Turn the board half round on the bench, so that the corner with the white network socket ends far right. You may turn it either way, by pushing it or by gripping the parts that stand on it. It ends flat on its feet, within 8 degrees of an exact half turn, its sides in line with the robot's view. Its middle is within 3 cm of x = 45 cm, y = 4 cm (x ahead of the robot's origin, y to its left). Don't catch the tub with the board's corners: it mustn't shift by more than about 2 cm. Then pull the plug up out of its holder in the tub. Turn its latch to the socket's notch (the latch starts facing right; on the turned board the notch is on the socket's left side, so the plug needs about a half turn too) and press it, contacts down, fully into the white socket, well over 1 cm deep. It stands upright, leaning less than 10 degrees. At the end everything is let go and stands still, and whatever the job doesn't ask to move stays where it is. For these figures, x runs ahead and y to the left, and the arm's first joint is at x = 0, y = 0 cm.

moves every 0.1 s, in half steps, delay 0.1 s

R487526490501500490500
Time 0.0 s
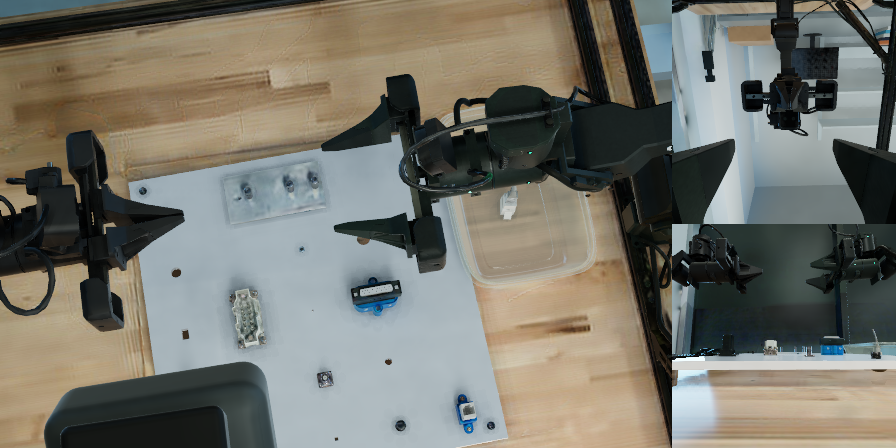C573 R502749332401508485515498401080

R475552480503500482500
R475552478505498482500
R477554480505498482500
R473558478503498480500
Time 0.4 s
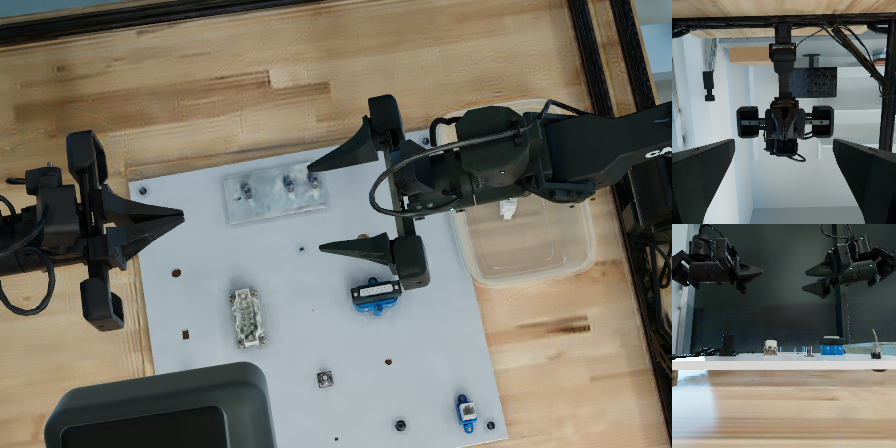C573 R498758329403518485515499401080

R477552478503498482500
R475550480505500482500
R473558478505500479500
R475552480503500480500
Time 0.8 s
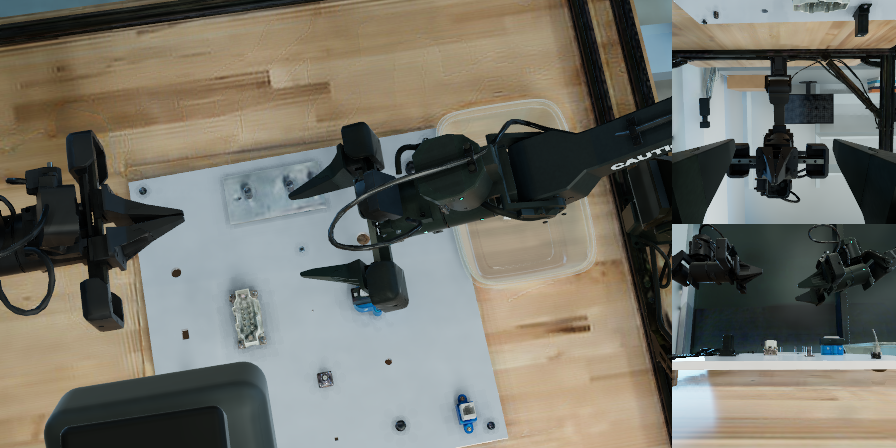C573 R493769325406531485516500401080

R475552478503498482500
R473558476503498480500
R477554478503500482500
R477554480503500482500
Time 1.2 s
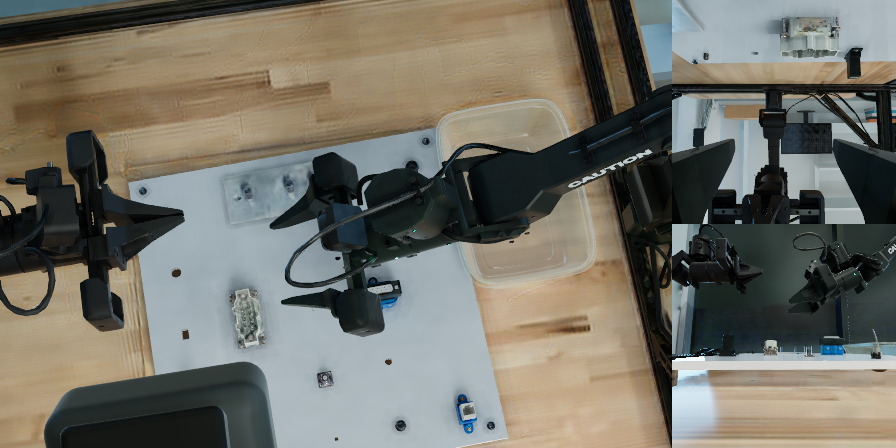C573 R488781320412545485517500401080

R475554480505498482500
R477550480505498482500
R488528488502500488500
R489522490501500492500
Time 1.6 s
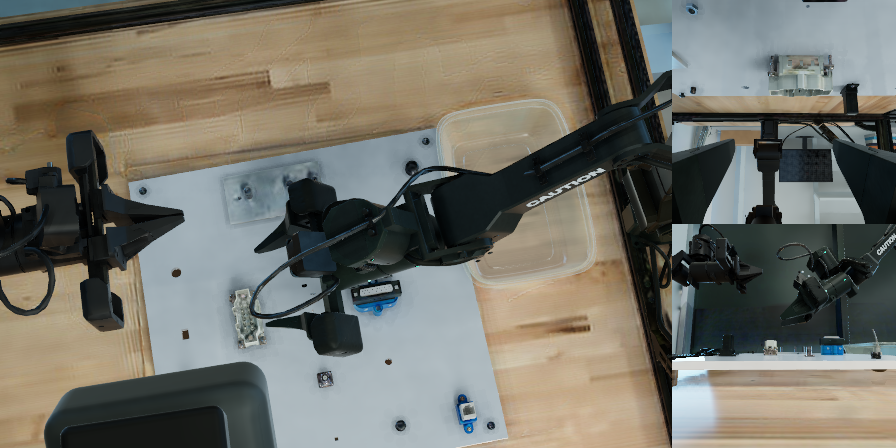C573 R484791317418555486517501401080

R489524490501500492500
R489526490501500490500
R491520491501498492500
R491514493
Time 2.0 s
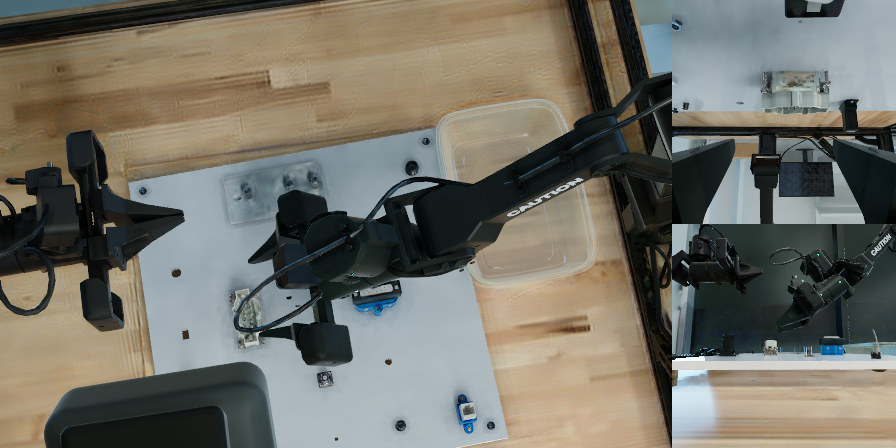C573 R482795315421560487517501401080

R493514493501500496500
R495510493
R495508495501500496500
R494510497
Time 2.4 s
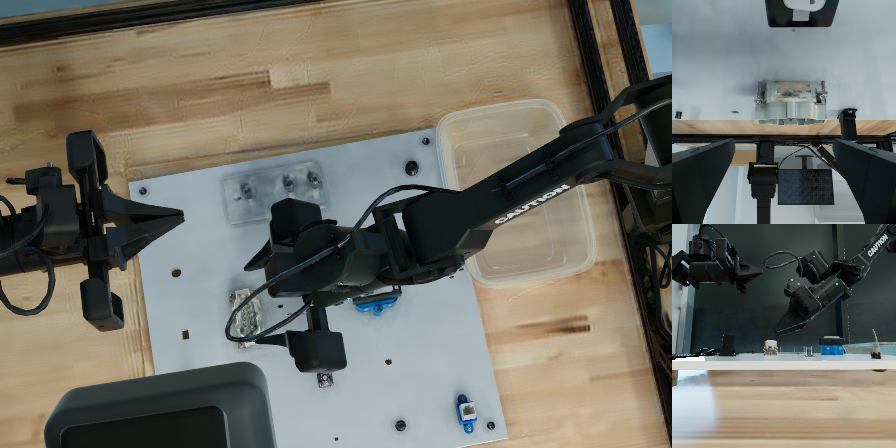C573 R481798314423562487517501401080

R495510495501500496500
R498508498
hold
hold
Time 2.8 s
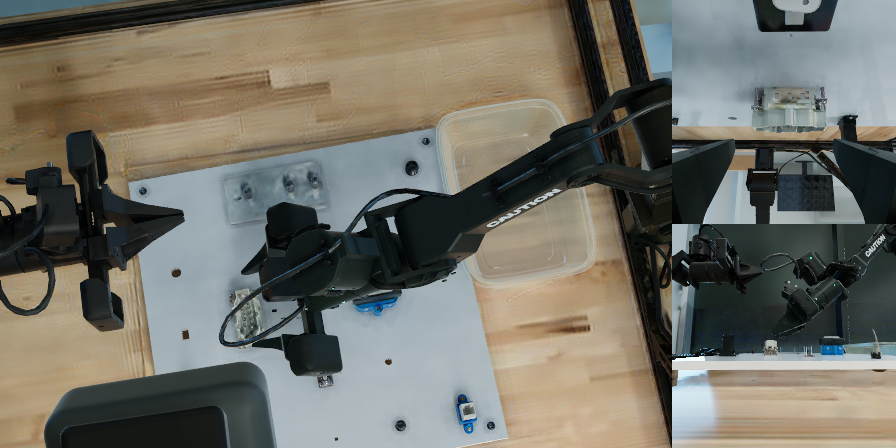C573 R480800313424564487517501401080

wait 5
R491518495500498500500
R483538491
R481548489500496500500
R481548491
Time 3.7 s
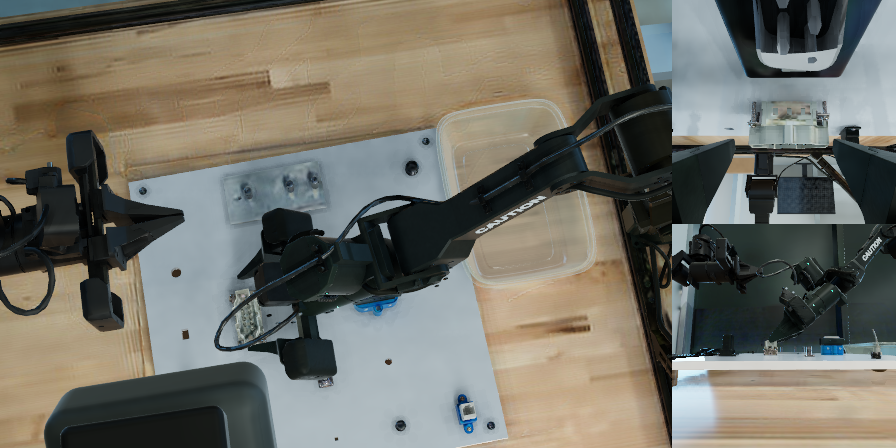C573 R478805313424564487517501402080

R489528494
R496510497
hold
hold
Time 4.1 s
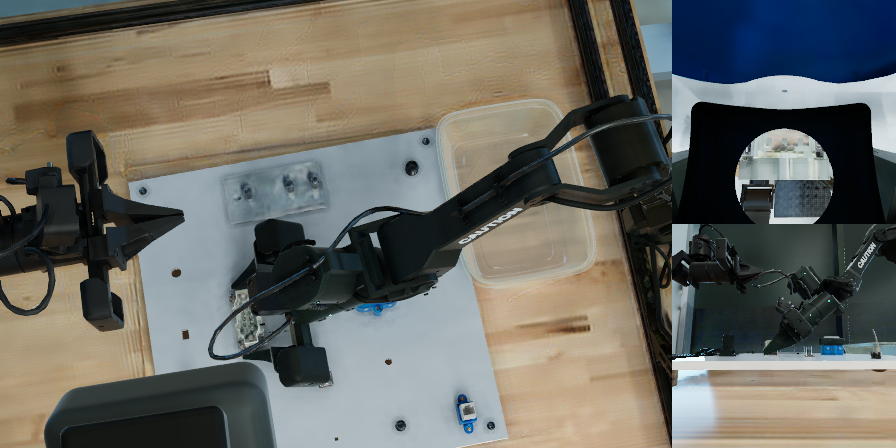C573 R476810311424564486519500402080

R498498500500498500460
R500500500500498500460
R500498498500500500460
R500500500500500500460
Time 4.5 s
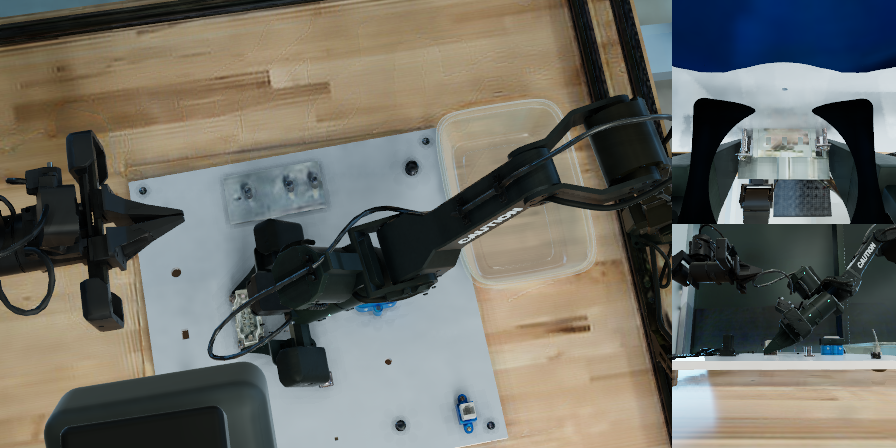C573 R476810311424564486519501402064

R498500500500500500460
R500500500500500500460
R474490508502486500490
R448482521502474500490
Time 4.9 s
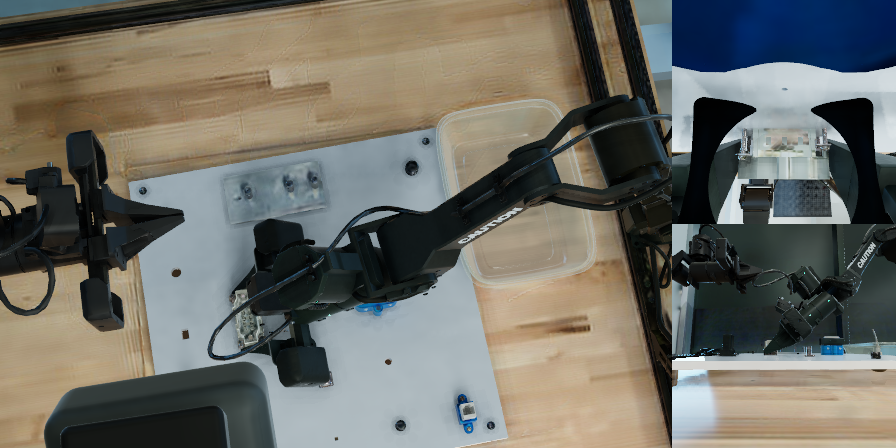C573 R476810311425564485520500402064

R453480517500476502490
R450484521501478504490
R438484521501474504490
R447482516499478504490
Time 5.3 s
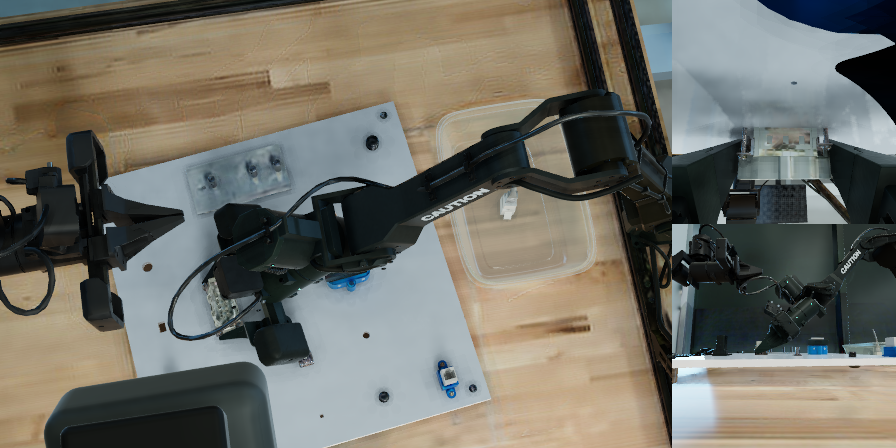C573 R467810315430566473536500407064

R456484522501474504490
R455484528501466504490
R463480515499458506490
R481482495499458504490
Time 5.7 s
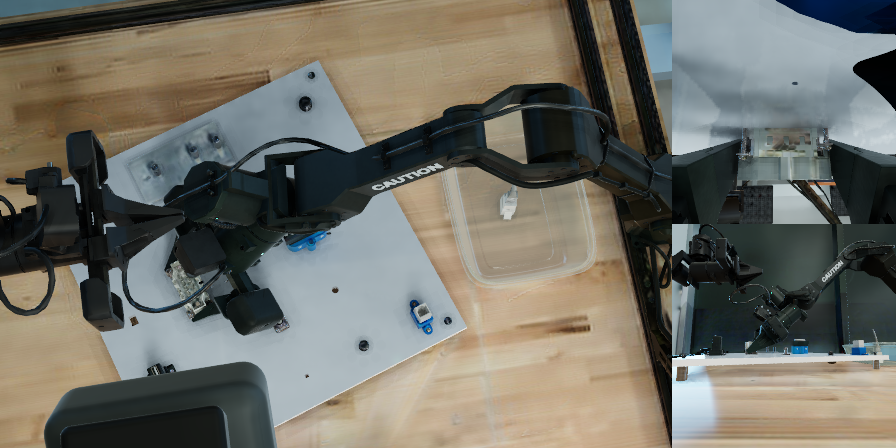C573 R458810320437566460553499416064

R496482475501456504490
R502482470499454504490
R510480473499456506490
R515480478499458506490
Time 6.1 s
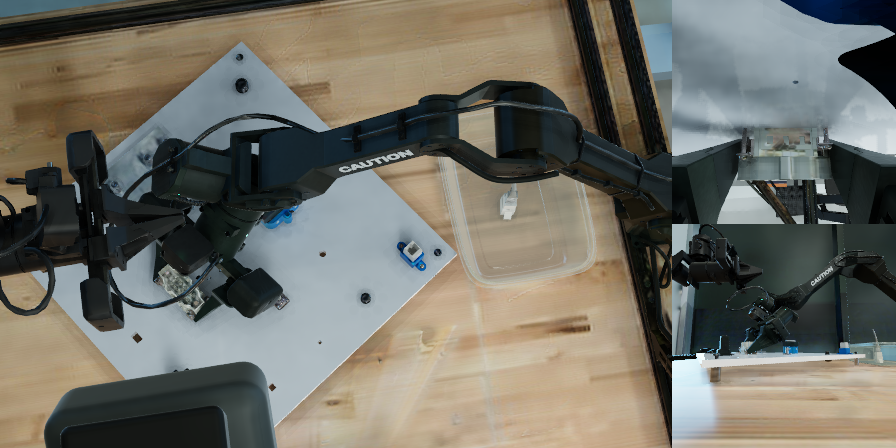C573 R458810317451566443575499434064

R523482479499456504490
R527480482499456506490
R533478485499456506490
R538480488499456506490
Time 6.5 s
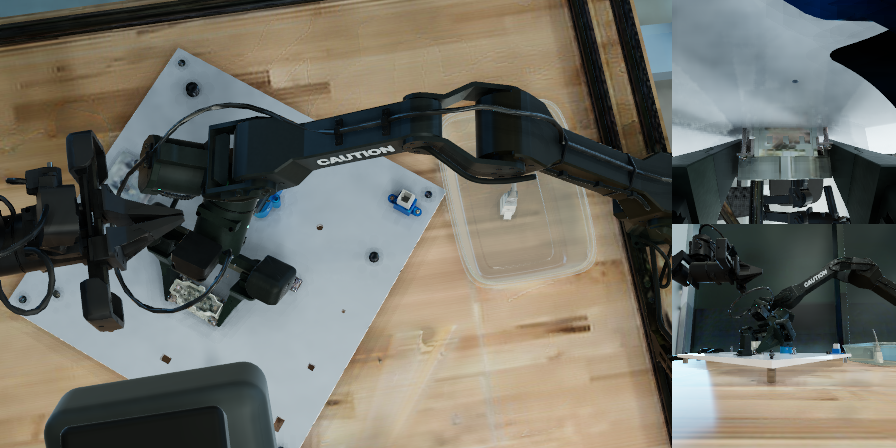C573 R464810314470566431591498459064

R548480491499456506490
R554480490497458504490
R560482491497458504490
R564484491497458506490
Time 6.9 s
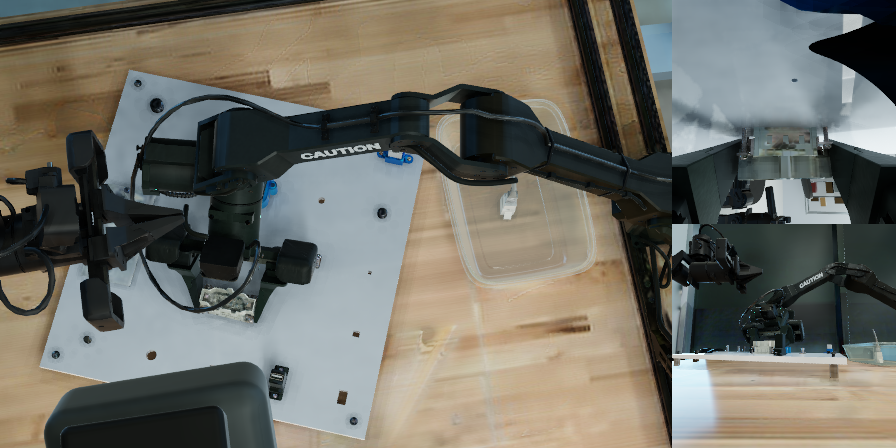C573 R475809313492566426599498488064

R558492490497458504490
R546496489497458504490
R521496493497474504490
R505498495497490504490
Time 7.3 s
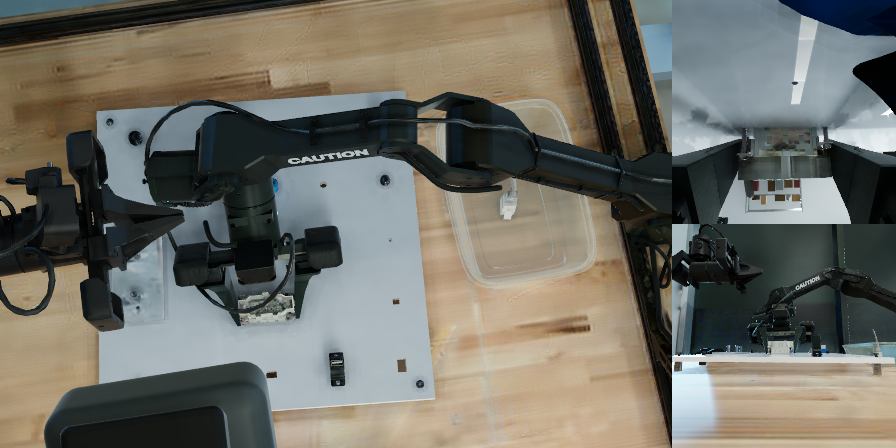C573 R486810312513565425599498516064

R494494497499500504517
R496494497499500504517
R496494497497500504515
hold
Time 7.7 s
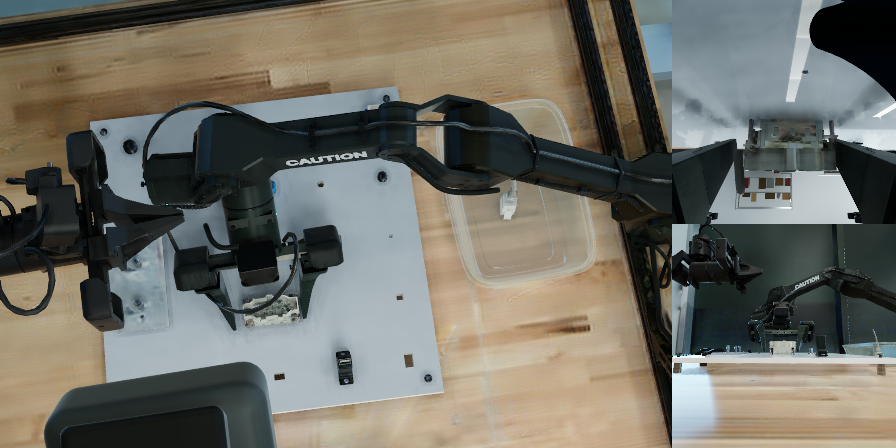C573 R485808311513564425598501518078

hold
hold
hold
R503476507500516500500
R506452515500534500500
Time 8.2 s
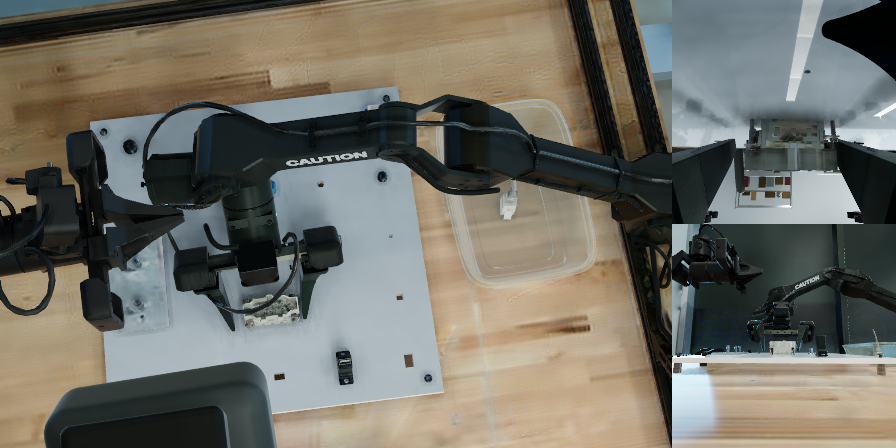C573 R486808311512564424599501517079

R504454515500542500500
R503468509500542498500
R502482502502540500500
R502488502500542498500
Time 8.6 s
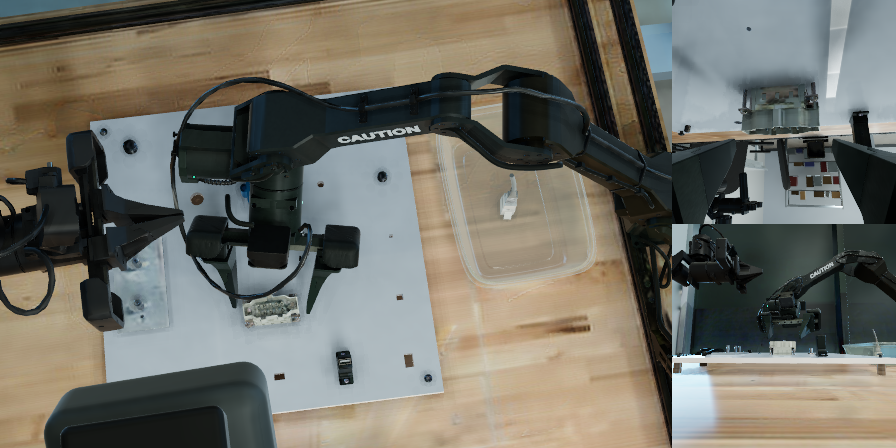C573 R486800313492565424599500489079

R500494502500542498496
R498498498500542498500
R498500498500542500494
R498500500500542500500
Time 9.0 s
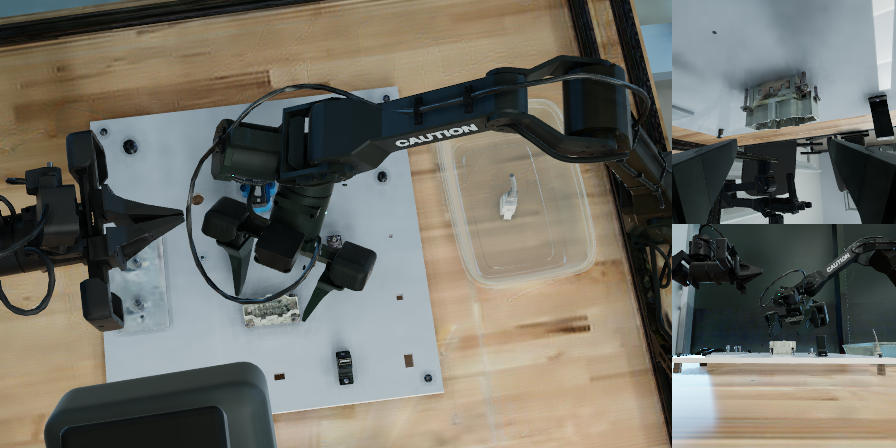C573 R486799313471565430592500461076

R498500500500542498494
R496500499502540498495
R498500500500542498494
R498498500500542500500
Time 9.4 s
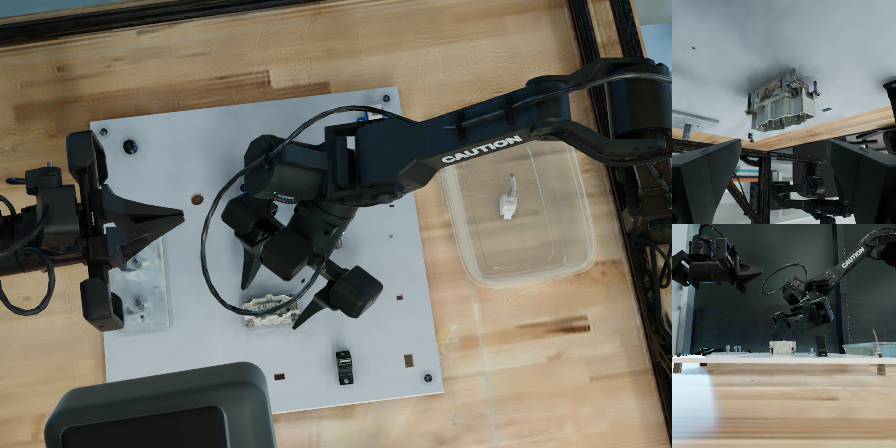C573 R486799313453566442577500436069

R498500500500542500494
R498500500500542500500
R498500500500542498494
R498498500500542498500
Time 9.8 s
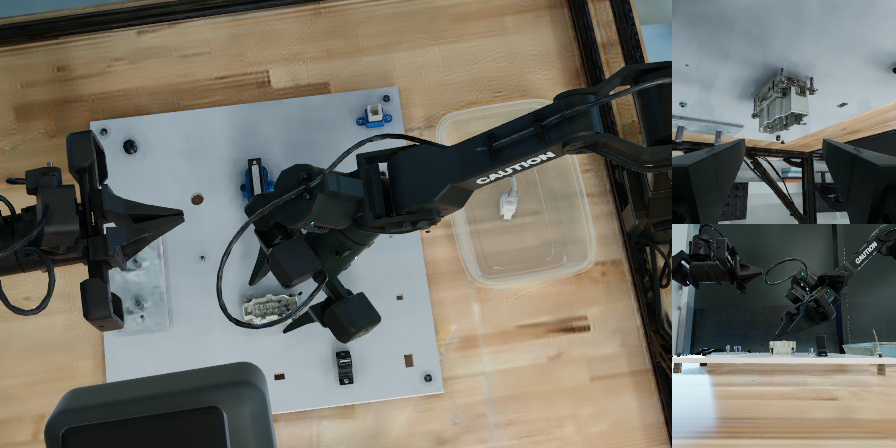C573 R485799313437567461553500415062

R498498502500542500495
R500498502500542500500
R500498502500542500494
R498498502500544500495
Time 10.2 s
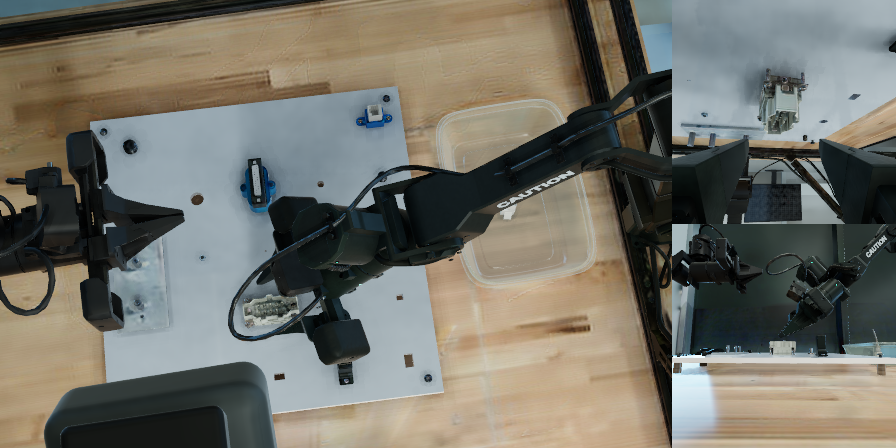C573 R485799313430568478530500405057

R500500502500526500500
R500498498500508500500
hold
hold
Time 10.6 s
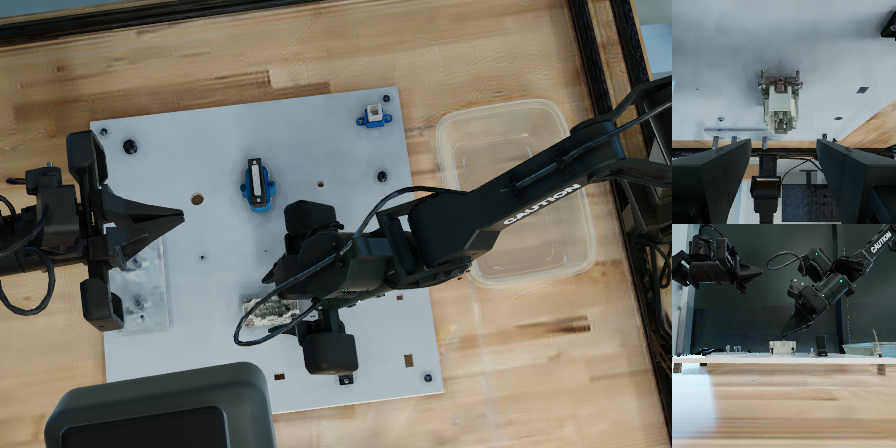C573 R485799314427568489515501401053

hold
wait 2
R490518502
R481540503500502500500
R479552505502504500500
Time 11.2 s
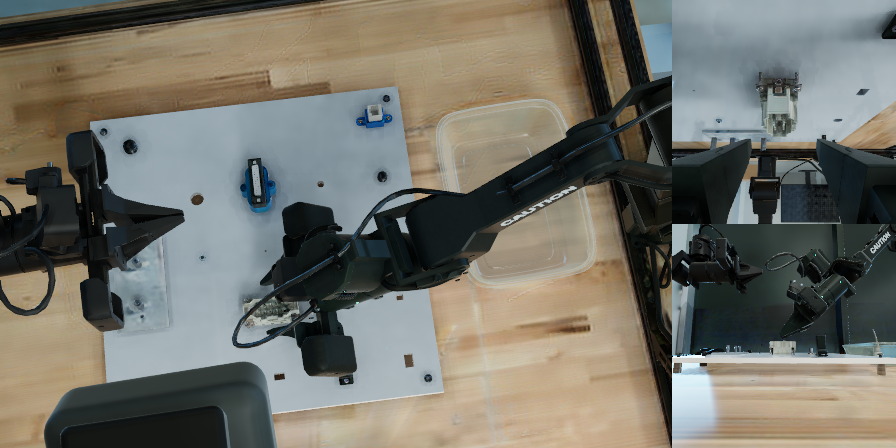C573 R484801314427568489515501401053

R481552503
R488532502
R498514500
R500502500500502500491
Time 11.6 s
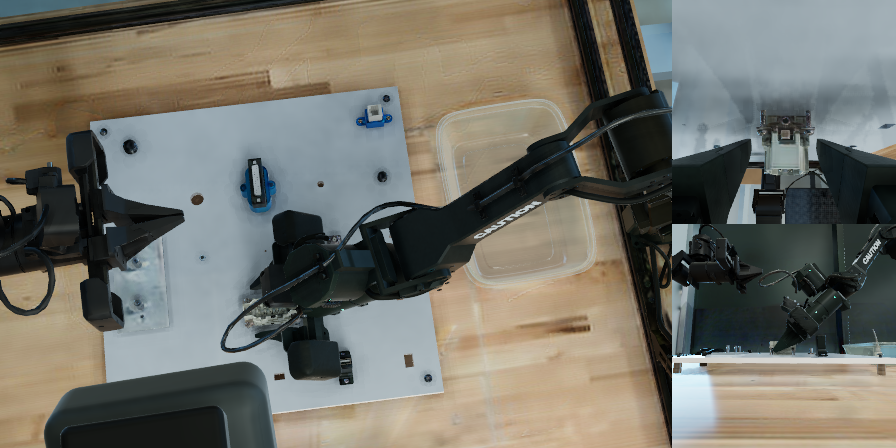C573 R481809314427567491513501401053

R500502500500502500491
R500500500500500500494
hold
hold
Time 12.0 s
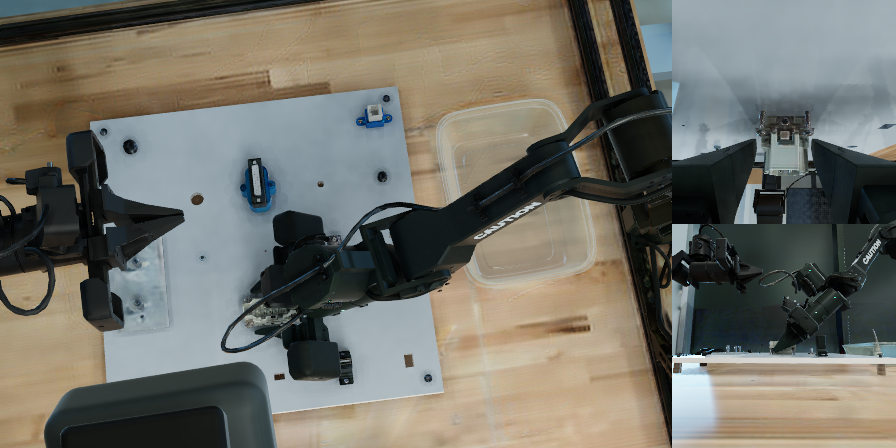C573 R481809314427567492513501401045

hold
R500500500500500500460
R500500498498500500460
R500500500500500500469
R500500500500500500469
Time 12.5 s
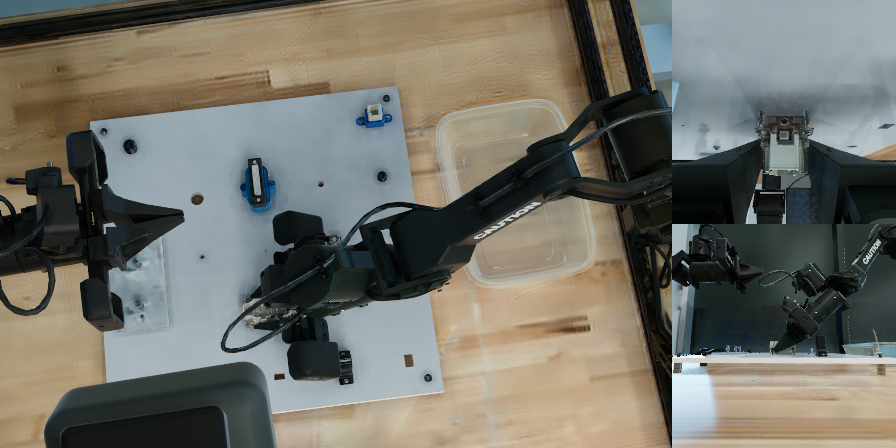C573 R481809314427567491513501401032

R500500500500500500469
R505494495500484500490
R508486489500468500490
R513488484502460500490
R514490476502460500490
R509492469500458502490
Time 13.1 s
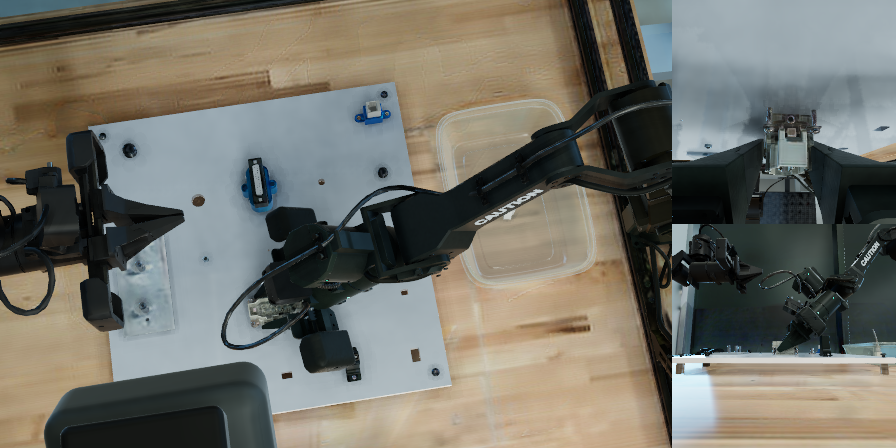C573 R483809314431569479530502405033

R503490466500458502490
R497490467500456502490
R493490467500456502490
R495488469499458504490
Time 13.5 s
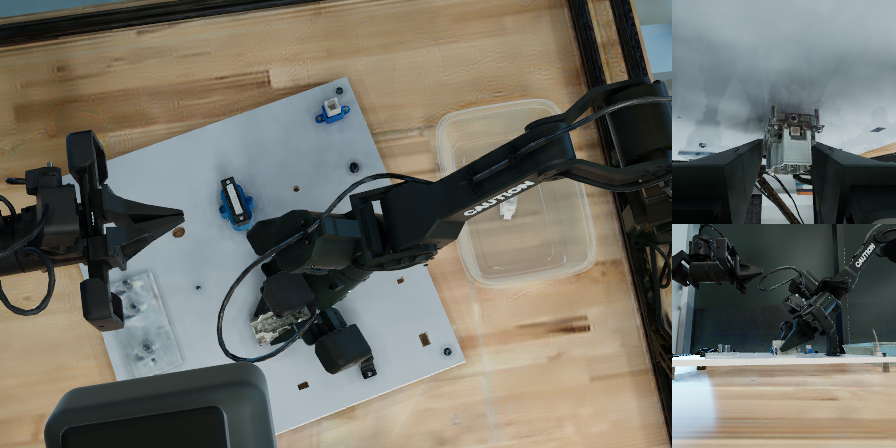C573 R484809308440570461555501416034

R498488469499458504490
R504488474499458504490
R507486479497458504490
R514488490498458502490
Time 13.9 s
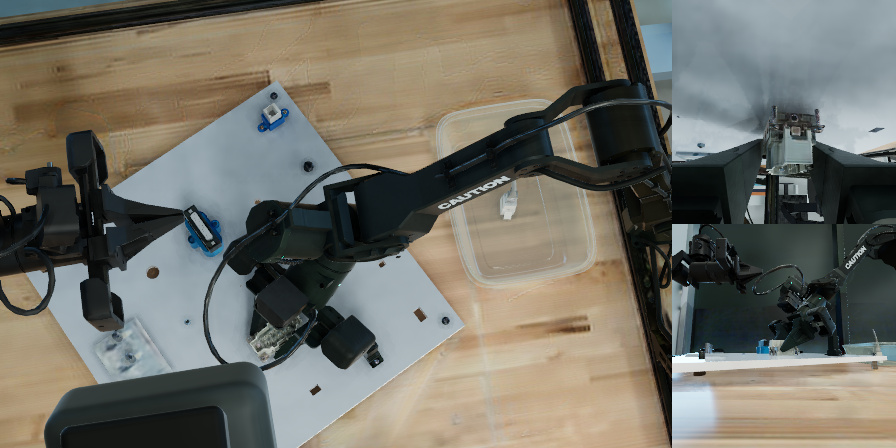C573 R484809304453570446576500435034

R514488502500458502490
R515486510499458504490
R514486512497458504490
R520488517497460504490
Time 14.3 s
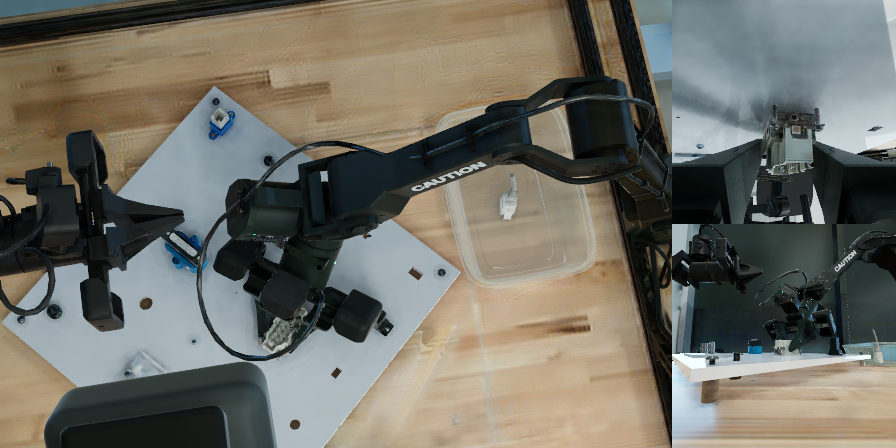C573 R488809305471570435591499458035

R520484517497460506490
R526486518499460506490
R529486521499458504490
R536486517497458504490
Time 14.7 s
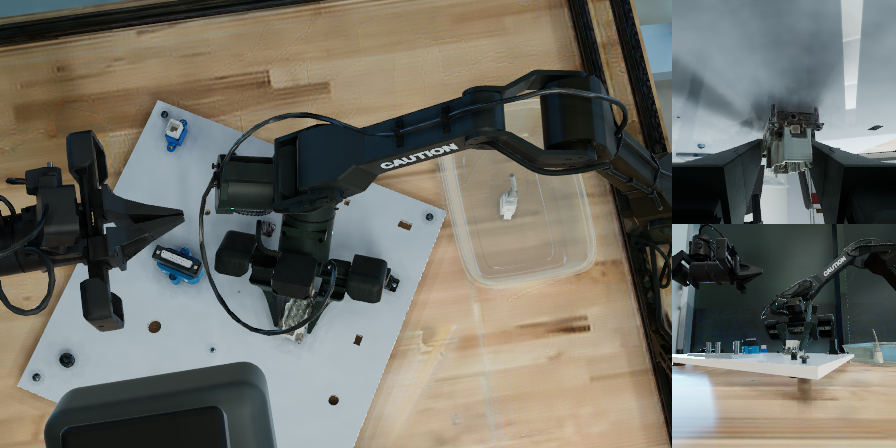C573 R493808310489570430599499484034

R540486516497460504490
R551488514497460504490
R556492515498460502490
R558498517498460502490
